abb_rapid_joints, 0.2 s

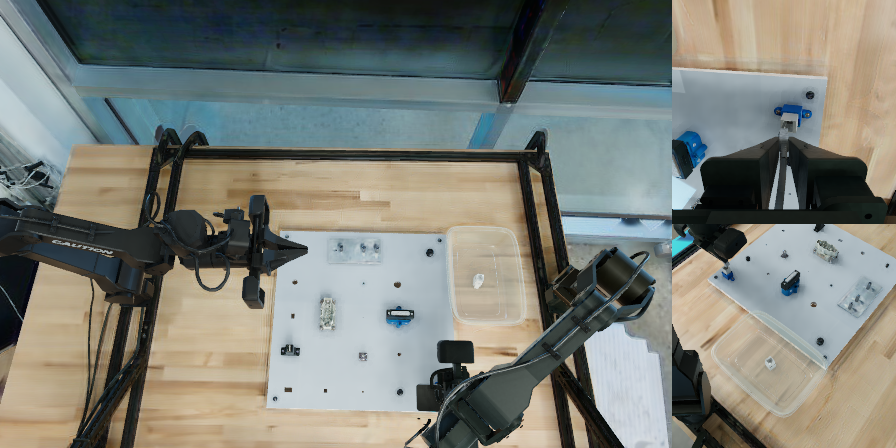R joints 42 108 81 -65 14 42, 279 200 94, 13 -19 -97, 0 98 -19, 8. Camera 481 294 1052, 1 -41 -91, -100 -2 0
MoveAbsJ [42.3,108.4,81.4,-64.6,13.7,41.6], vmax, fine, tool0;
g_MoveTo 8.2;

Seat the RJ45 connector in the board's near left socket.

MoveAbsJ [45.3,107.1,77.3,-60.6,18.6,43.9], vmax, fine, tool0;
g_MoveTo 0.0;
